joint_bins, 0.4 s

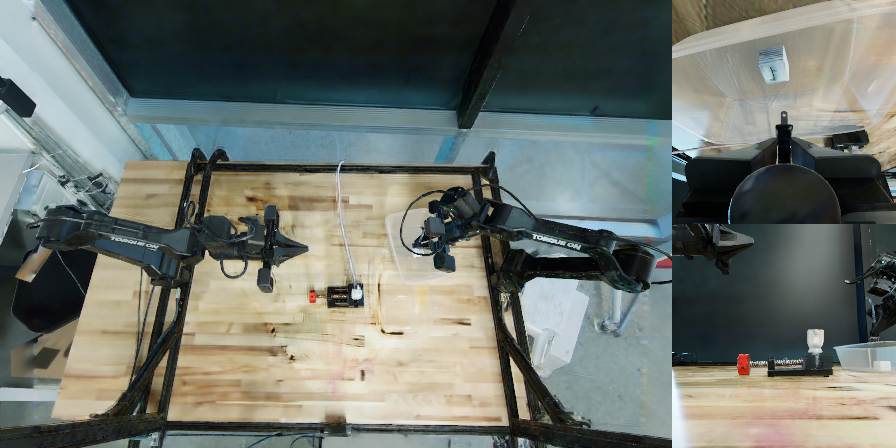R joints -31 56 29 -28 -19 -24, 246 -80 96, 64 1 -77, 0 100 2, 12. Camera 470 289 1036, 0 -41 -91, -100 -2 1

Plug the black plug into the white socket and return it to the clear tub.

115 129 116 137 120 116 0
